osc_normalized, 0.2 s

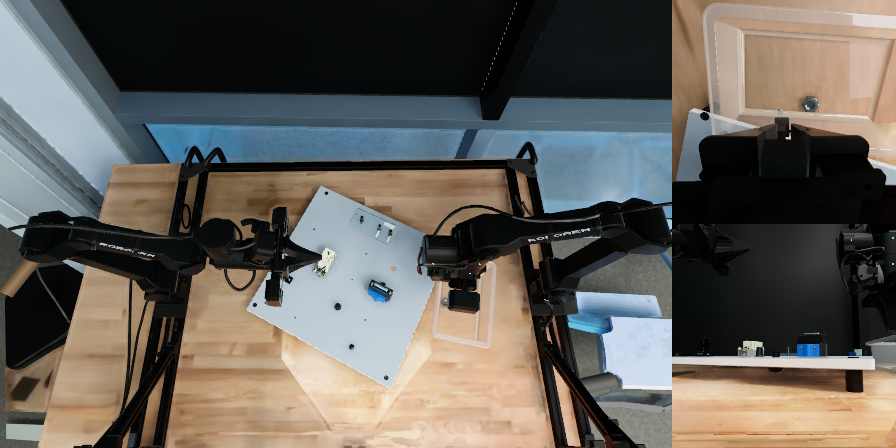R 226 -5 97, 0 -1 -100, 13 99 -1, 11. Camera 480 311 1054, 2 -43 -90, -100 -1 -2

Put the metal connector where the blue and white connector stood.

[0.124, 0.128, 0.023, 0.000, 0.001, 0.083, 1.00]
